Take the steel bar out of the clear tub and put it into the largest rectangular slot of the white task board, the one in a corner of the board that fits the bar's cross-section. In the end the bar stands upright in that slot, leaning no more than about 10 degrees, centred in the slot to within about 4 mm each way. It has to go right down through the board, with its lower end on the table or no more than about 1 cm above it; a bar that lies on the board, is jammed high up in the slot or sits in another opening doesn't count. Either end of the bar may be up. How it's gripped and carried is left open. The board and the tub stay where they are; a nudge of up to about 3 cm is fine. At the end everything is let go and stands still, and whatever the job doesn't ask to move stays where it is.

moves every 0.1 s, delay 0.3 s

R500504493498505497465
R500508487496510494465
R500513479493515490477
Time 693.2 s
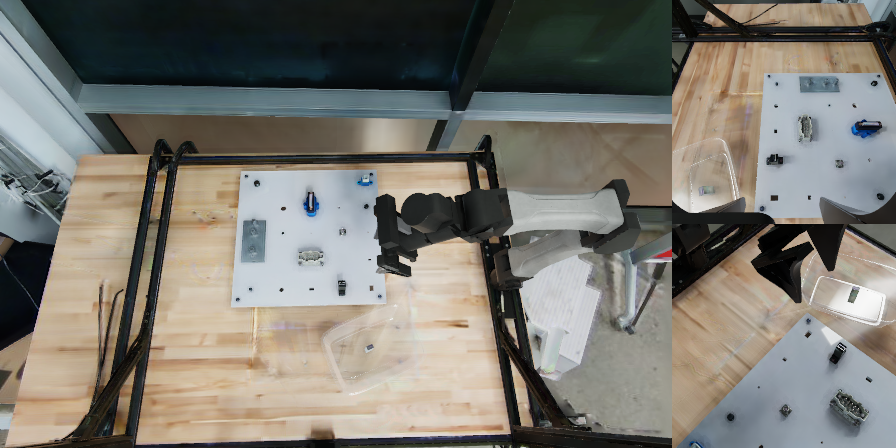C566 R523710328427568498498501600074

R501521477492519485500
R504527478491522481507
R507530479492524480500
R509528480492525480500
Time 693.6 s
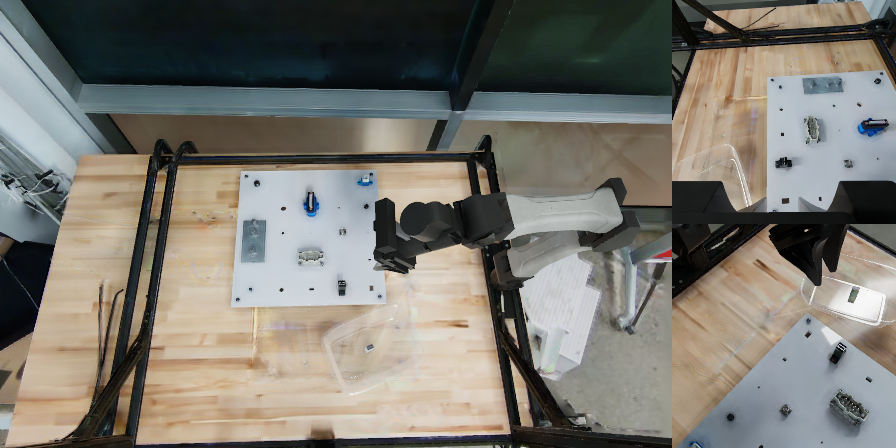C566 R521708322427569499504506600036

R510527479492525480500
R510527479492525480500
R511527479492525480500
R512528478493525480500
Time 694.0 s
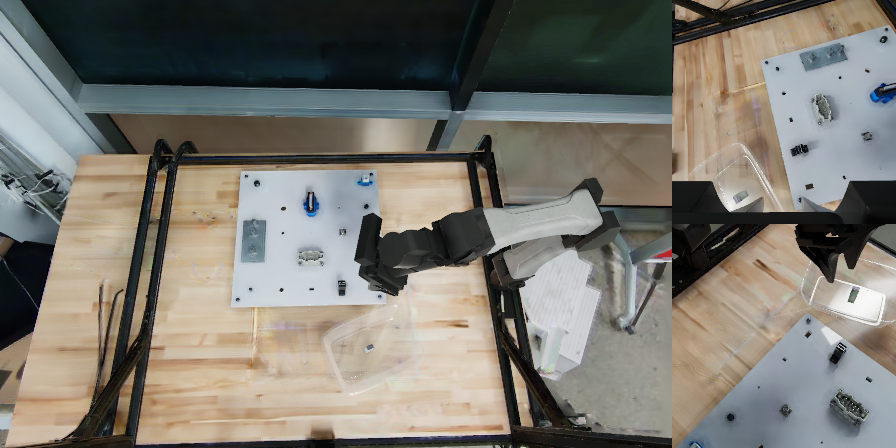C566 R520713315437578504521512597037

R512528478493525480500
R512527478493524480500
R512527478493524480500
R512527477493524480500
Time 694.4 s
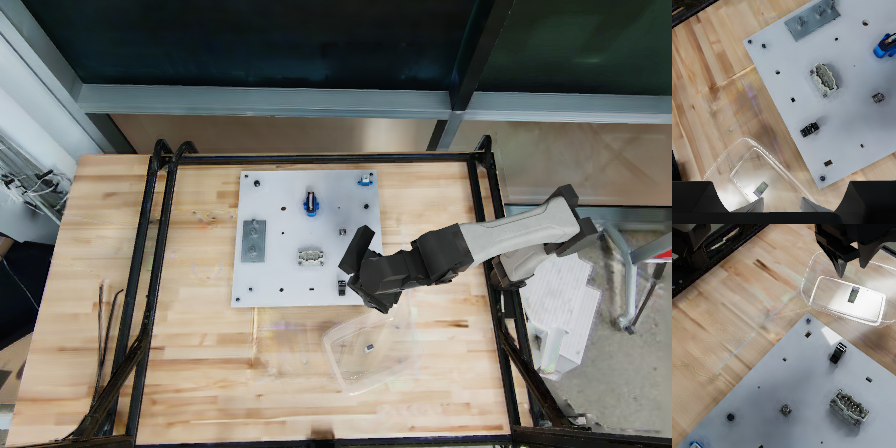C566 R520718307450586508543516589037

R513527475492523480500
R513527474491523480500
R513527474491523480500
R512521481494517484500
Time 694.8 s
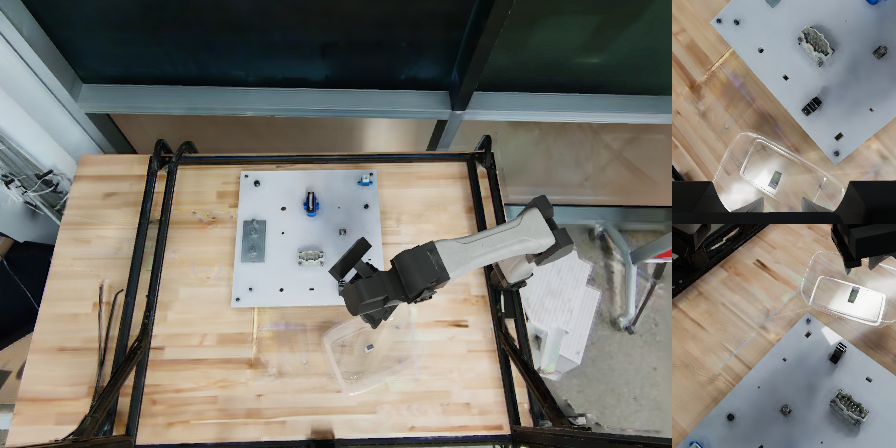C566 R520724299467594511565515574037

R512521482494515485500
R512520483495514486500
R510520483495514486500
R509518487496510488500
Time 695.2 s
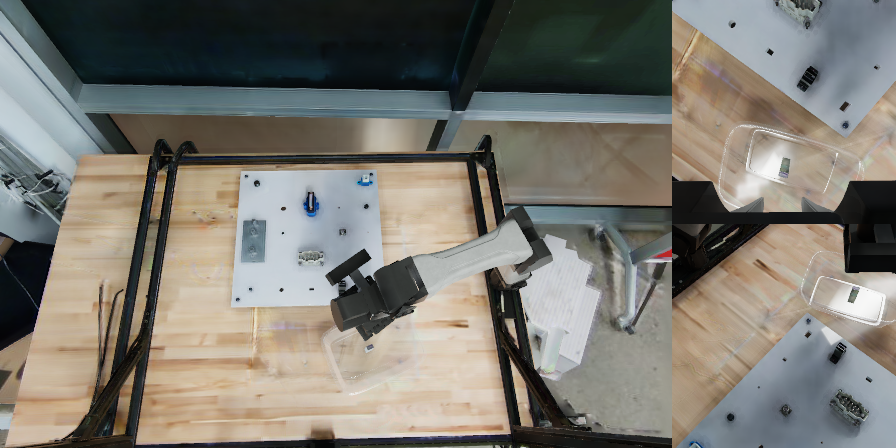C566 R520729293481598508580511559037

R509518489497509488500
R509516491497508489500
R509517491497508489500
R509518492498507490500
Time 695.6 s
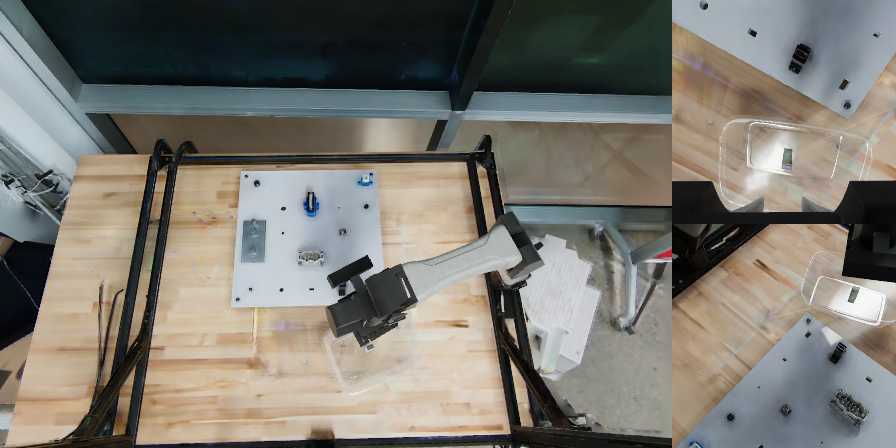C566 R521732289489599505587507549037

R508518492498507490500
R508519492498507489500
R509518494499506490500
R509515496499504491500
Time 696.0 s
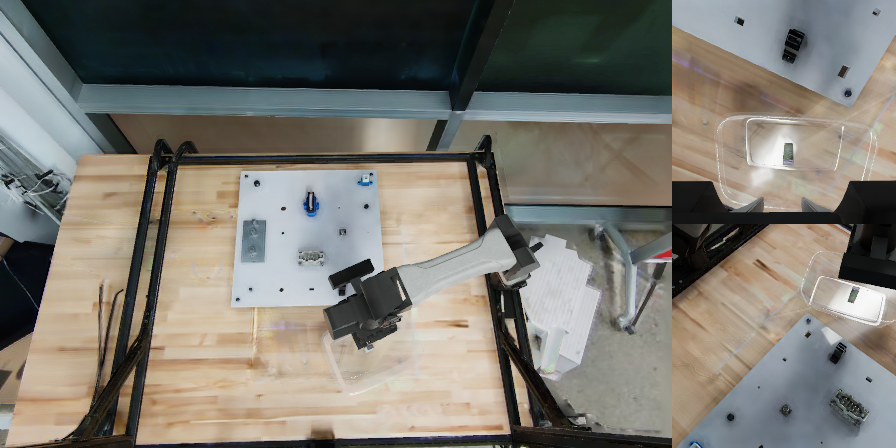C566 R521734287493600502590505543037

R508511497500502493500
R508510498500501493500
R508511499501501493500
R508511499501501493500
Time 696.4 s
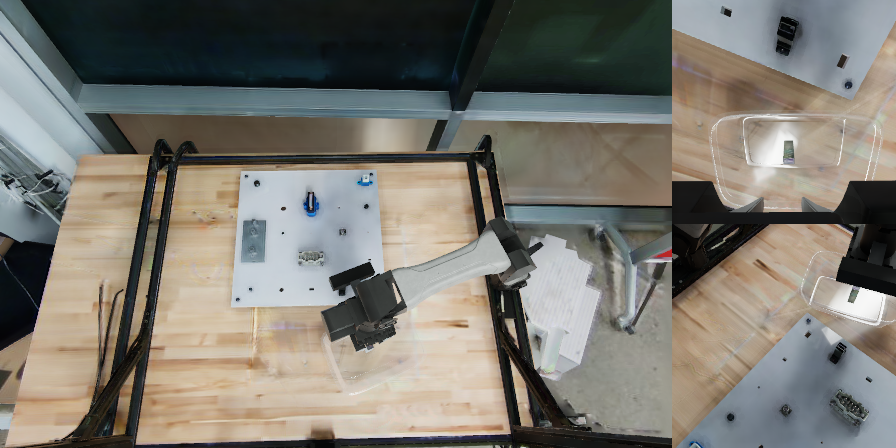C566 R521736285496600500592503538037

R507509499501501494500
R505506499501500497500
R503501499
hold
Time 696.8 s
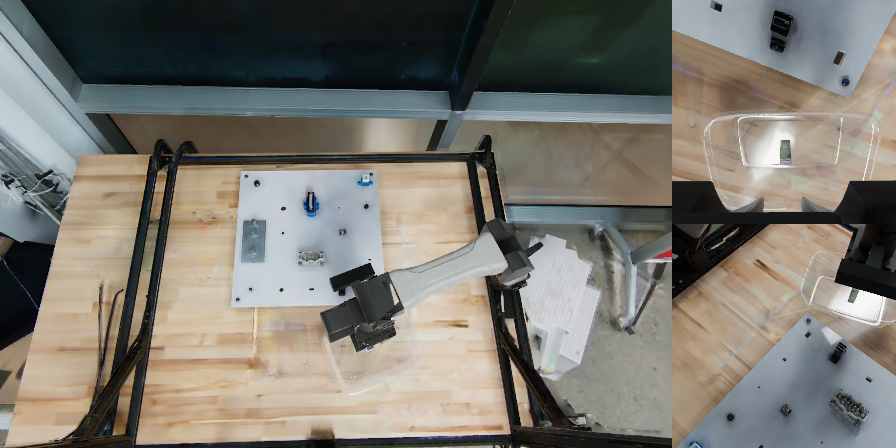C566 R522737285500600501593499538037

hold
hold
hold
hold
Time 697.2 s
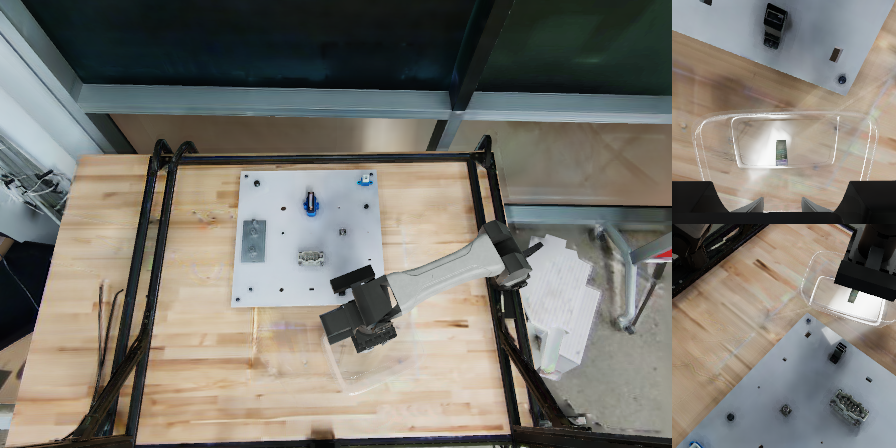C566 R523738285502600501593497538037

R499511501500500500500
R498522502499501500500
R498521502
R496521500
R492519499498501503500
R492521499498501503500
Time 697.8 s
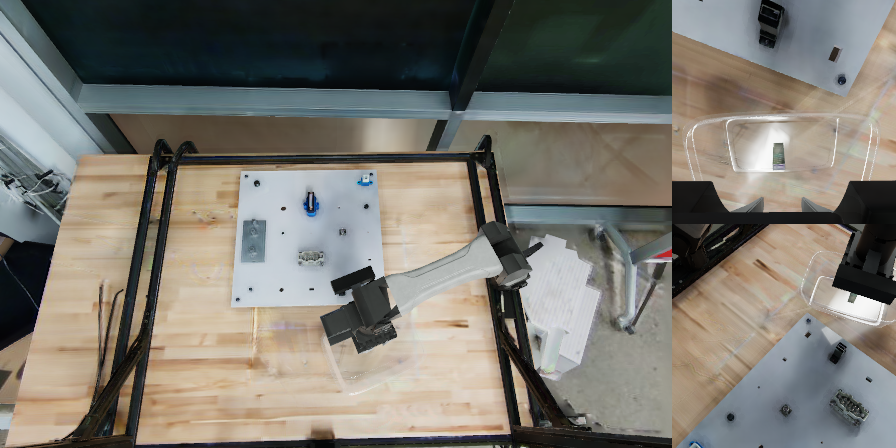C566 R524742285504600502593495538037

R493515500499501503500
R492513499499501503500
R492513500
R494514501
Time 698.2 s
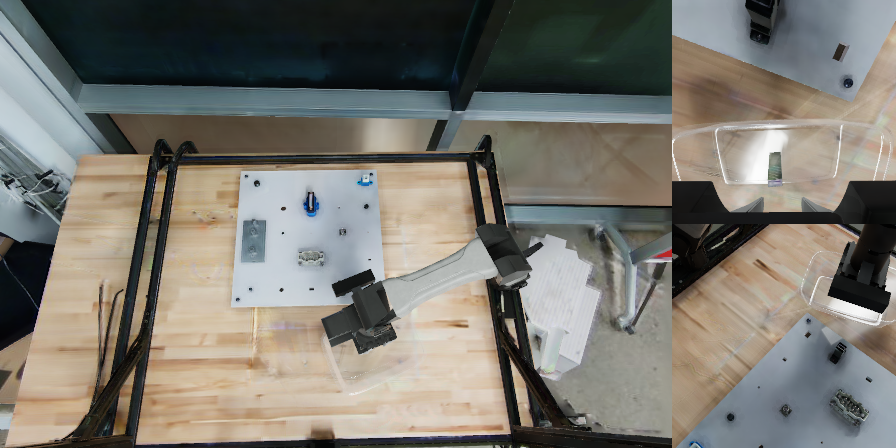C566 R525747285505600502593495538037

R495515501
R495515501
R495515501
R496516502
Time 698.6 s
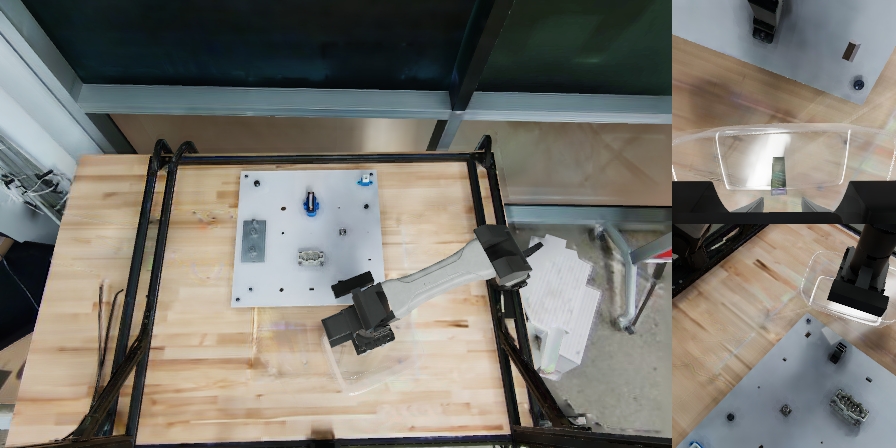C566 R524750285503600501593497537037

R497513502
R497510502
R496508502
R497507502
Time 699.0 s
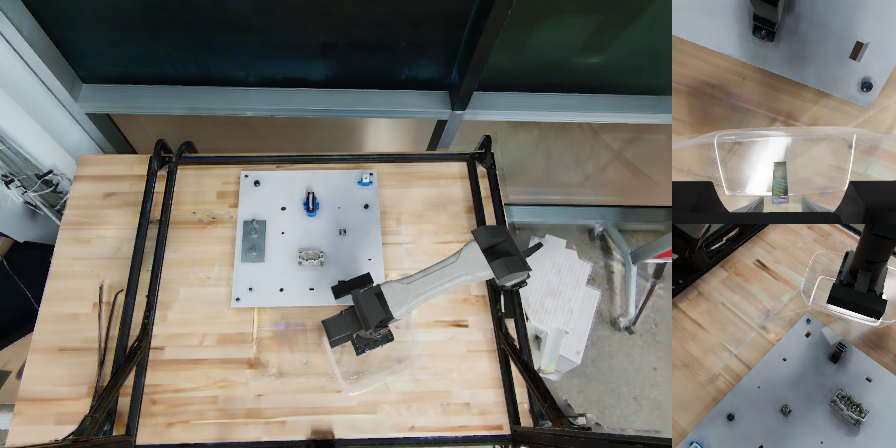C566 R524752285502600501593498537037

R497507502
R498507501
R499505501
hold
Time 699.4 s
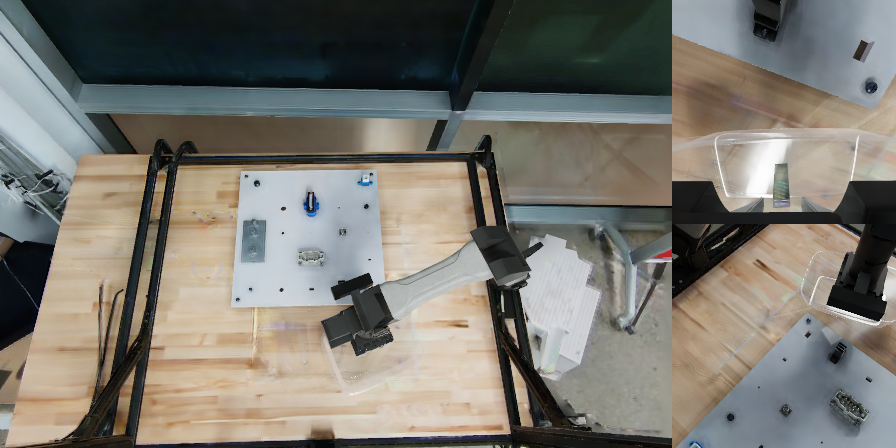C566 R523753285502600500593498537037

hold
hold
hold
R499499502500496500490
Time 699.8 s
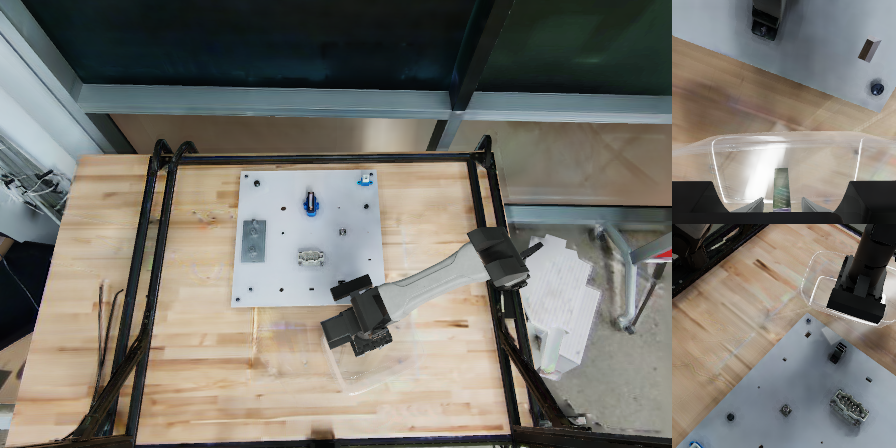C566 R523755285502600501593498537037

R498499503500493500490
R498499503500493500500
R498498503500495500500
R496496502499497501500
R496495502
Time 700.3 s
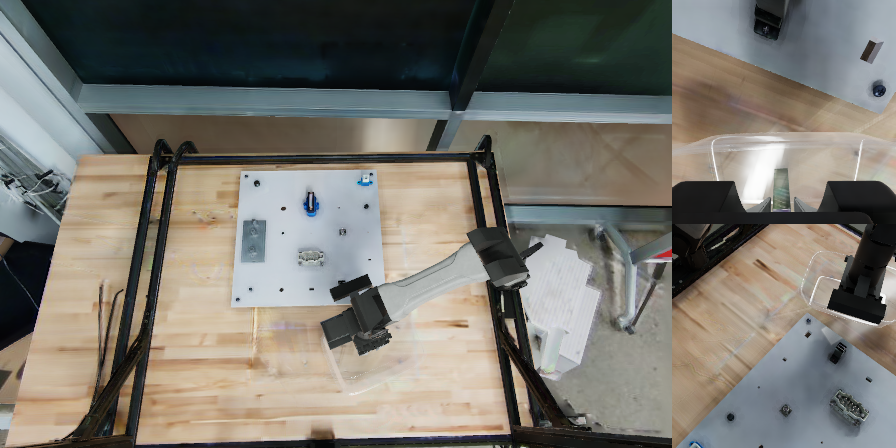C566 R523755285502600501592498538023

R496495502
R496495501
R496495500
R497495499
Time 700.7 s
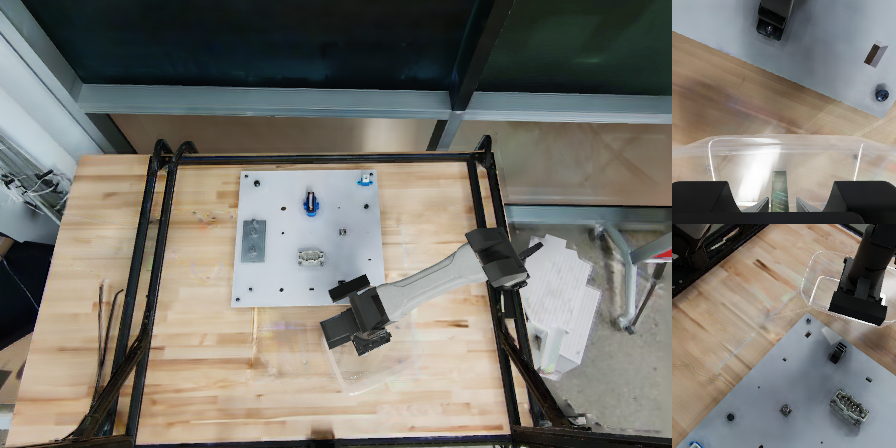C566 R524756285503600501591497541027

R499497500
hold
hold
hold
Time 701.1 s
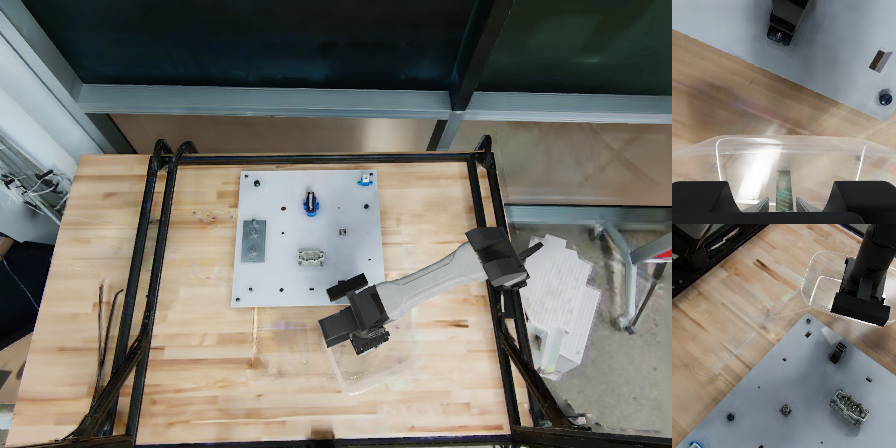C566 R522755285502600500591498542027

hold
hold
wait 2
R500500500501500500473
R500500500500500500473
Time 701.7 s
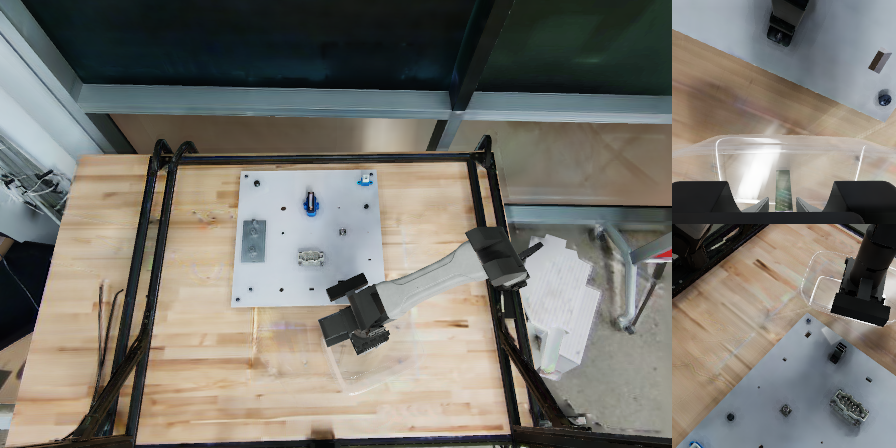C566 R522755285502600500590498543027

R500500499500500500486
R500500499500500500487
R500500499500500500487
R500500500500500500487
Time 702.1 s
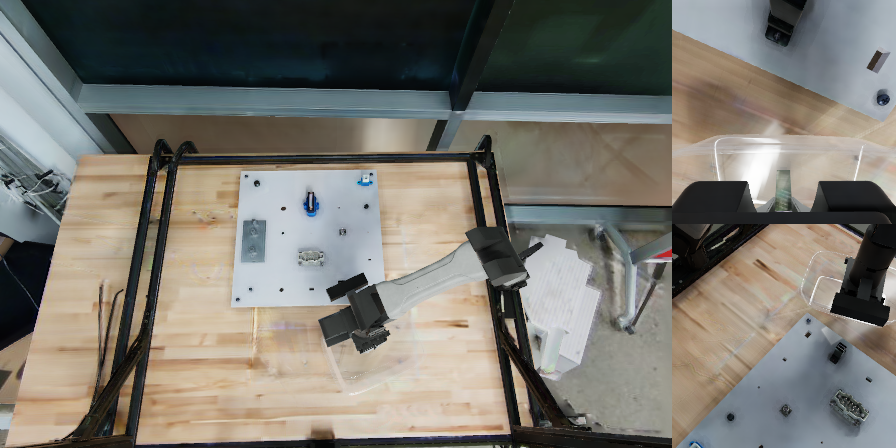C566 R523755286503600500590498543013

R500485501
R500470502
R500460505502493501490
R502458510504487502490
R507463518507480501490
R510468524509476501490
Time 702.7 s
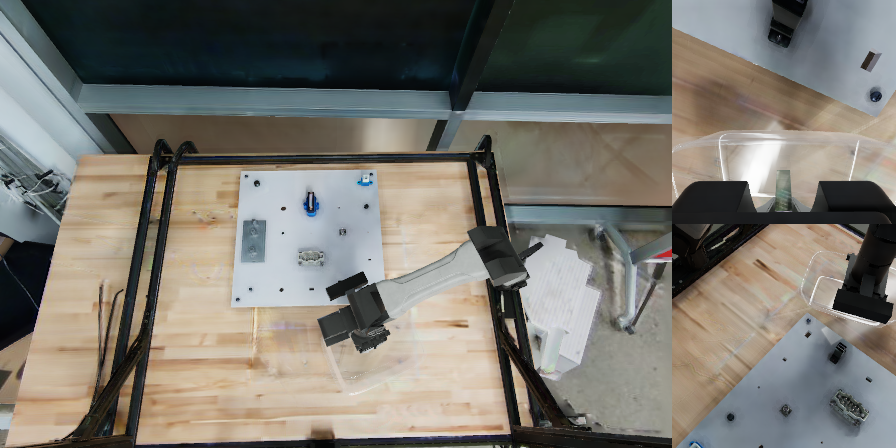C566 R522750285502600500590498543013

R511473530510474501490
R510476534510473502490
R509480538510472503490
R507480539509471505490
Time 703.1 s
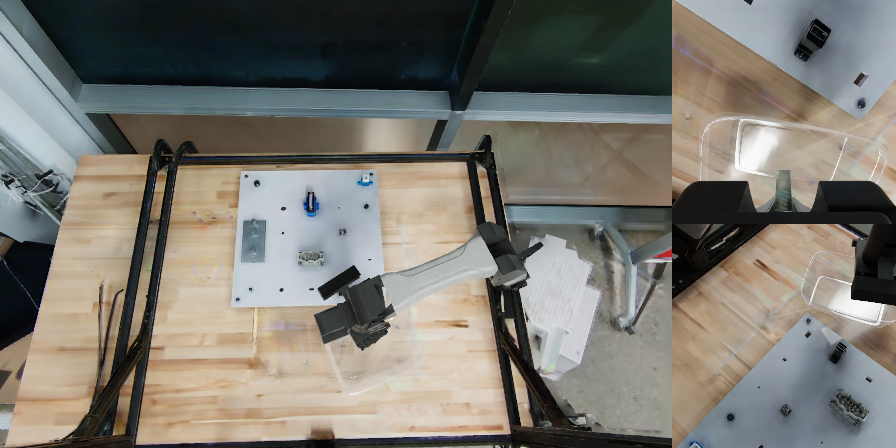C566 R521740287500600503582499558013

R506481540509471506490
R506486540509470506490
R505492540509470505490
R503495539509470506490
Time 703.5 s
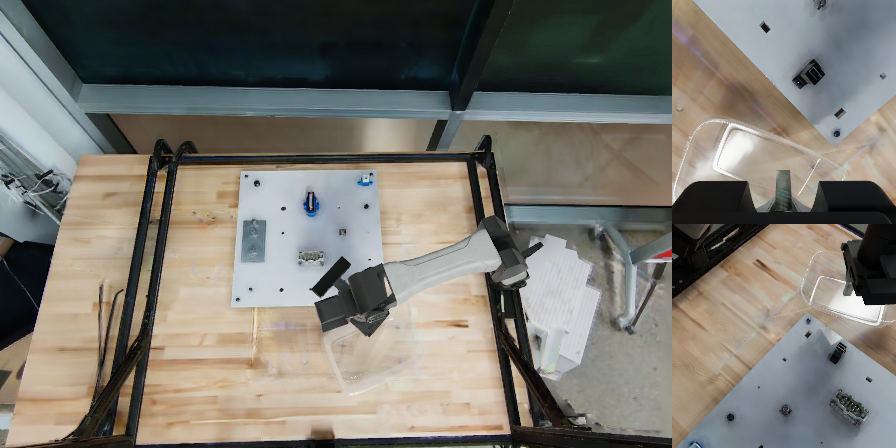C566 R523736297497600510564494576013

R501497538509470506490
R499498537509470507490
R497503534509471508490
R496507530508472508490
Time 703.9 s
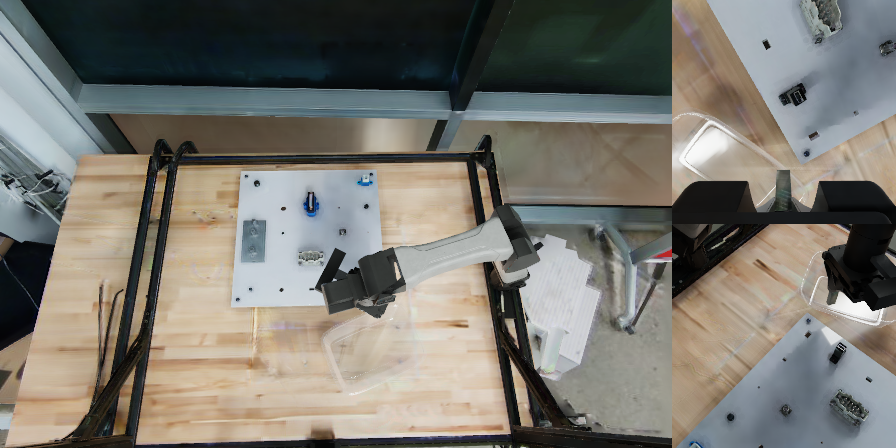C566 R525735306493599514544491589013

R495506523507478508490
R492506515505483508490
R490506510504488508490
R491506508504491507490
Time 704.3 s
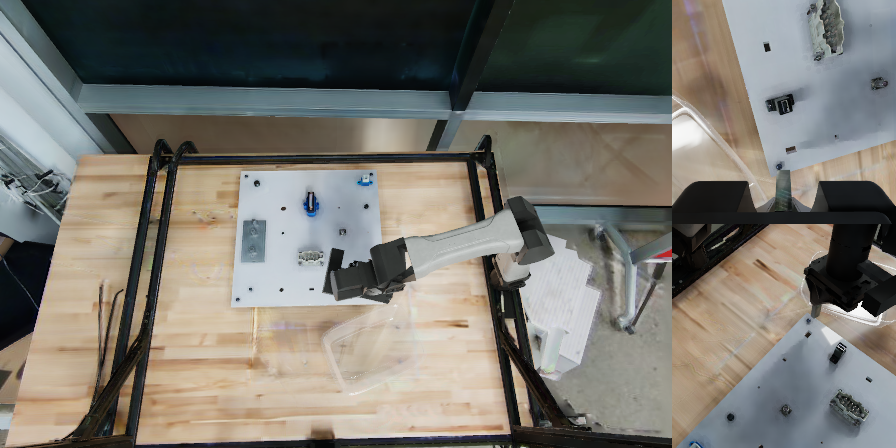C566 R528738317487598517516486598013

R493506507503494506490
R495504506503495506490
R496504506503495506490
R496503506503496506490
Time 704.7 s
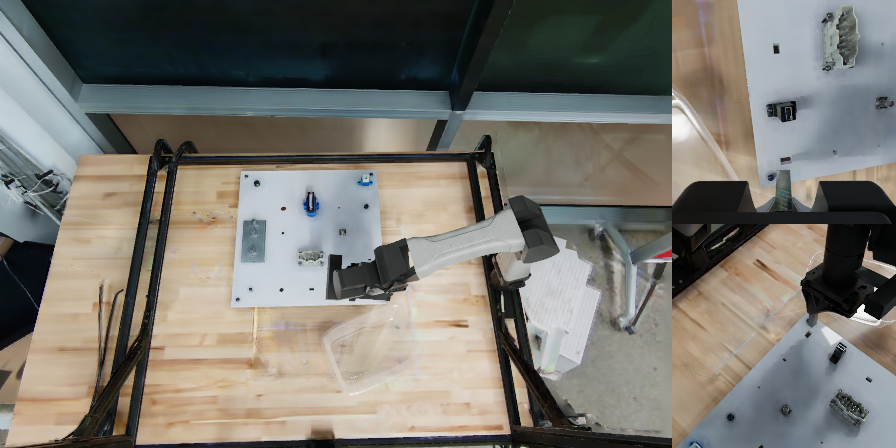C566 R527742319483597517505484599013

R496502506503496506490
R495499505502497506490
R496497505502498505490
R496495504502499505490
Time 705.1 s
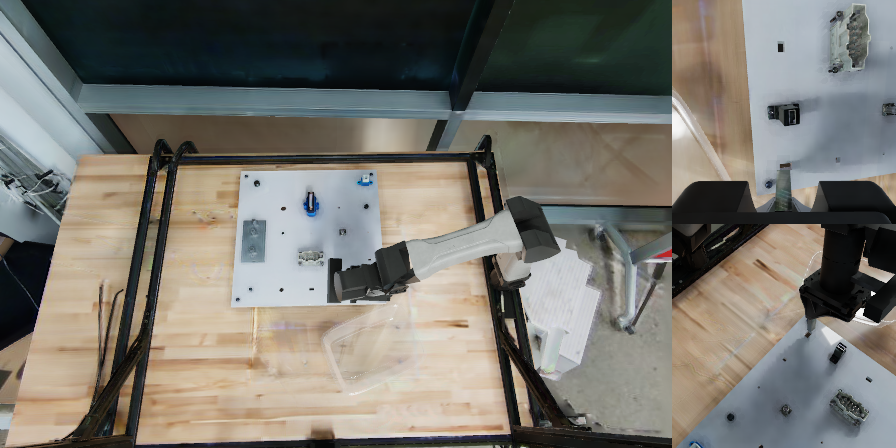C566 R527745320481597517501483599013

R497494504502499505490
R498494504502499504490
R499494504502499504490
R499495504502500503490
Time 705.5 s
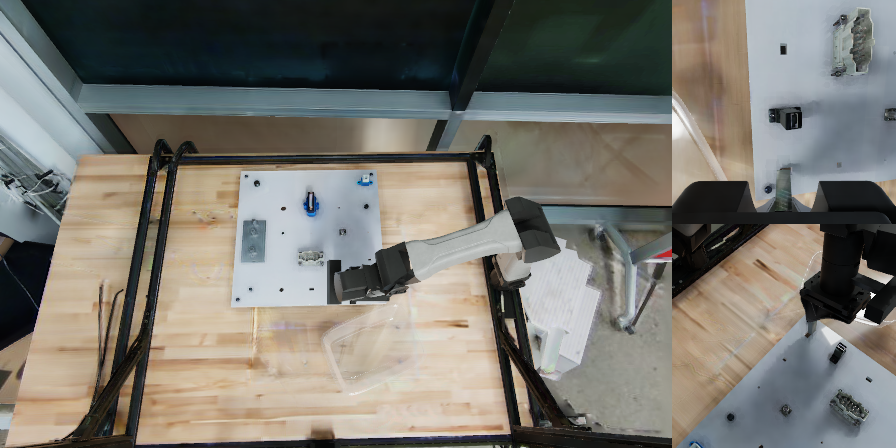C566 R526746320480596517499483598013

R499497503
hold
hold
hold
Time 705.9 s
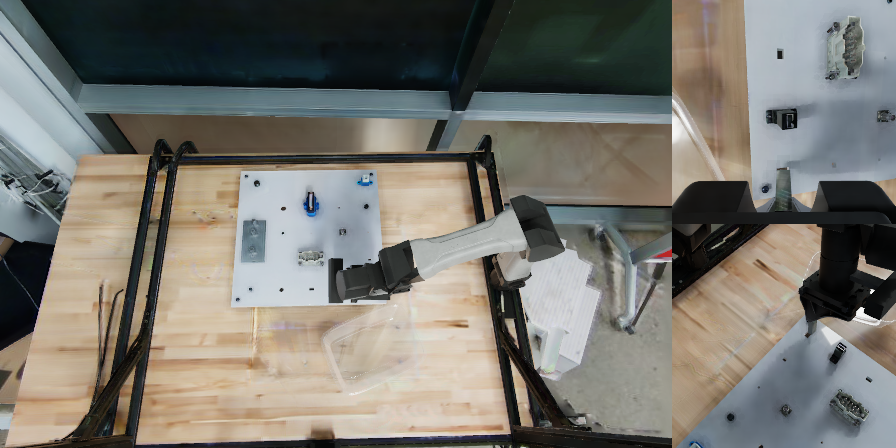C566 R526745321477596518499481598013

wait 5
R502506501500500498490
R502510503500501496490
R502513503500501496490
R501514502500501495490
R501518500500500494490
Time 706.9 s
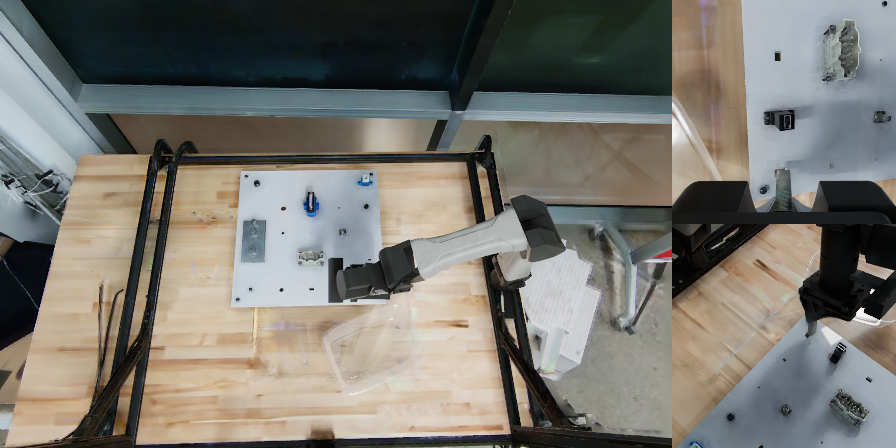C566 R526745321476595519499480598013

R501520499501500494490
R503517499501500494490
R505514498501499493490
R509512497501499493490
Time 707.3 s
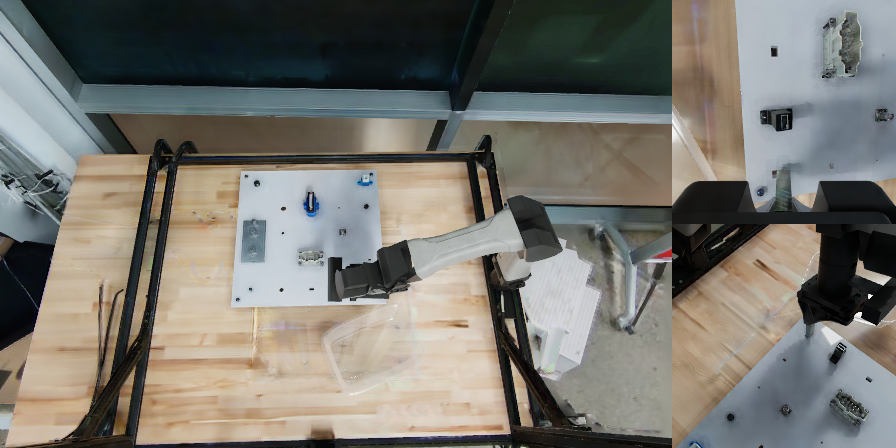C566 R526746322478596519500480598013

R512511496501498491490
R516511493501497490490
R519511490502495489490
R519511485502494489490
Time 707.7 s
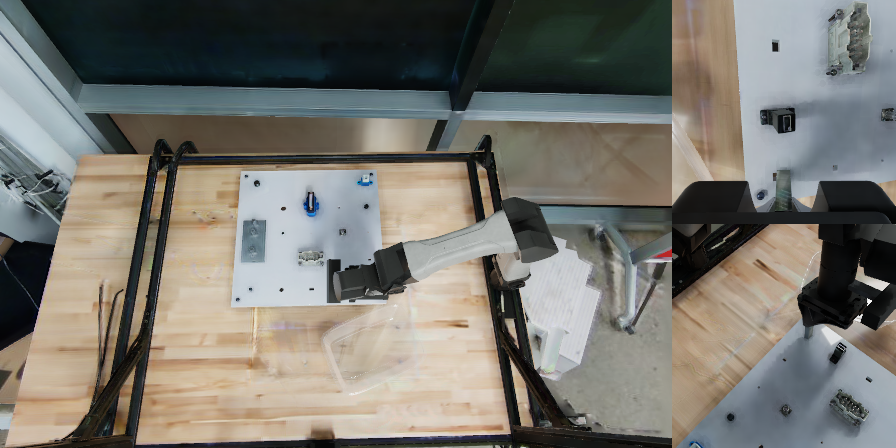C566 R526748322481596520499480598013

R520510483502493488490
R518509488498500488490
R514508490492506488490
R510508492487506487490
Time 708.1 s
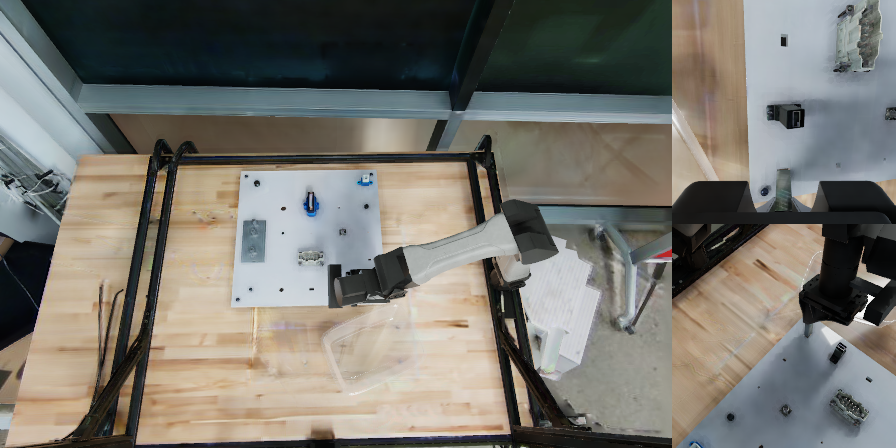C566 R527749321482596522496477597013

R506509493484505485490
R504510496482503484490
R502510498484501485490
R502507497487499488490
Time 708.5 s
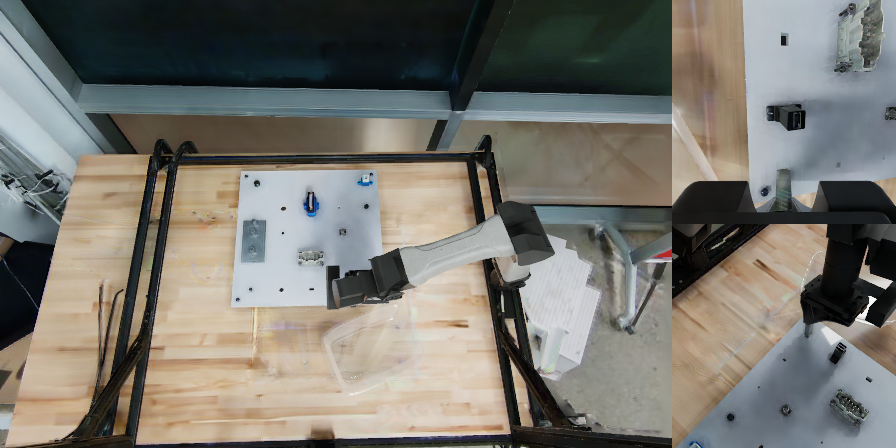C566 R527749321485597521497479598013

R501508498490498490490
R500508498492498492490
R498508500493498493490
R498507500494499495490
